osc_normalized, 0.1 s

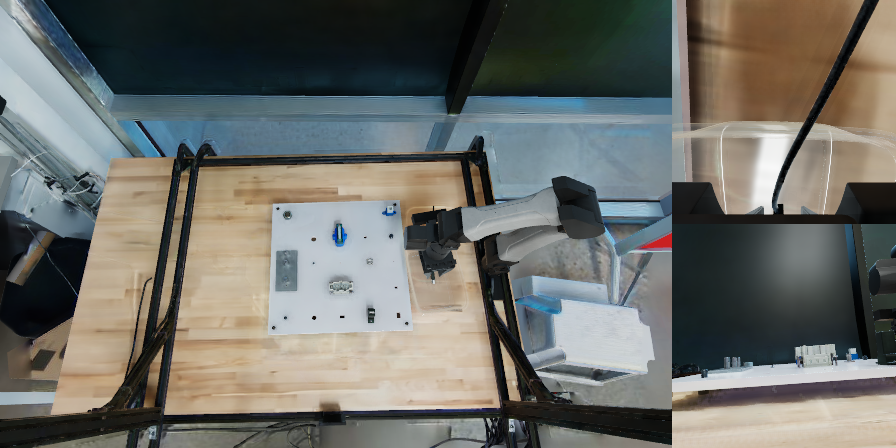R 170 29 27, -2 -2 -100, -99 -15 2, 32. Camera 439 317 1078, 0 -39 -92, -100 2 -1

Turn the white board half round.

[0.025, 0.003, 0.119, 0.008, -0.031, 0.032, -0.08]
